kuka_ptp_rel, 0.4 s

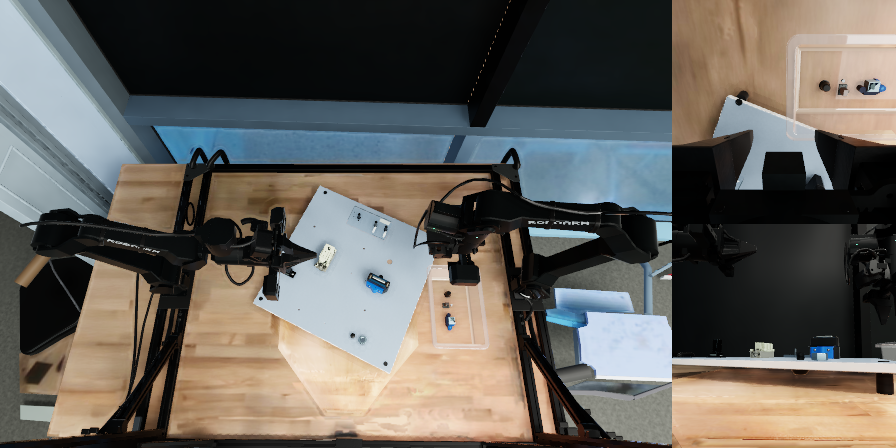R joints -13 74 58 -70 -1 -13, 210 -46 129, 7 0 -100, 0 100 0, 59. Camera 473 305 1056, 2 -42 -91, -100 -2 -1

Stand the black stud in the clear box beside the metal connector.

END
